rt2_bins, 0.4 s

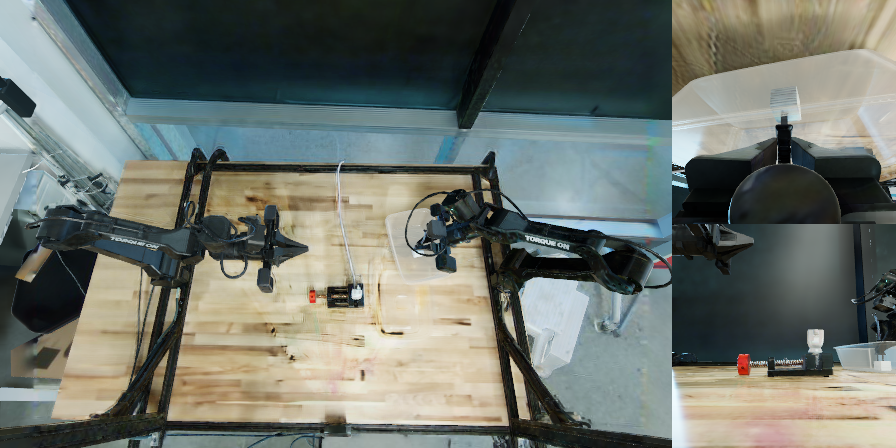R 231 -91 56, 65 1 -76, 0 100 1, 12. Camera 470 289 1036, 0 -41 -91, -100 -2 1

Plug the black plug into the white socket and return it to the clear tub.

0 128 128 124 128 128 128 255
